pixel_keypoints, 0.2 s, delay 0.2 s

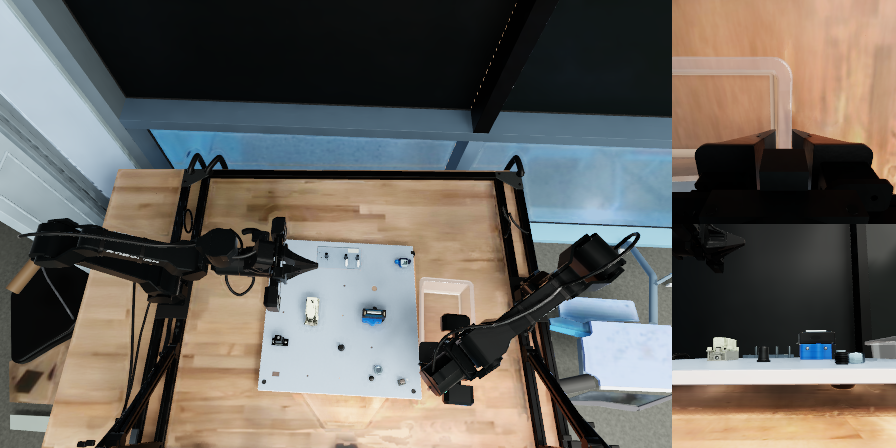R 262 320 975, 0 42 91, -8 91 -42, 13. Camera 1079, 0 -42 -91

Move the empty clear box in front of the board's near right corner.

R629693483614698482614711487
